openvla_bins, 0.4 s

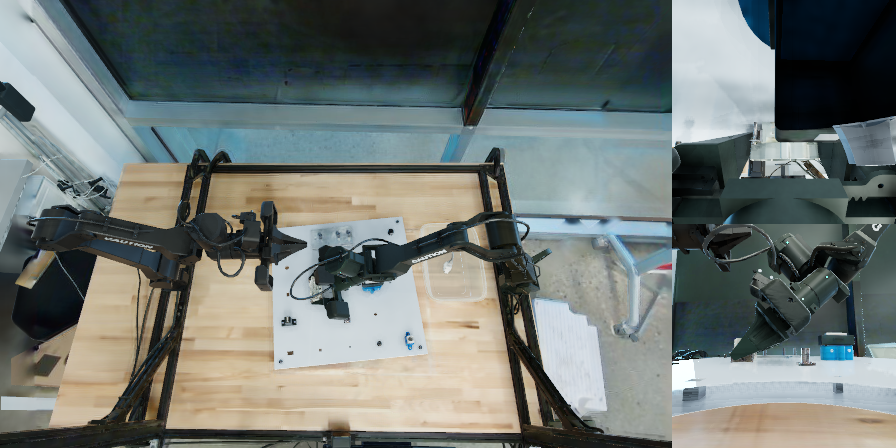R -57 175 1006, -73 39 56, 14 89 -44, 64. Camera 1027, -2 -42 -91

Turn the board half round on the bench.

108 113 137 127 110 85 71
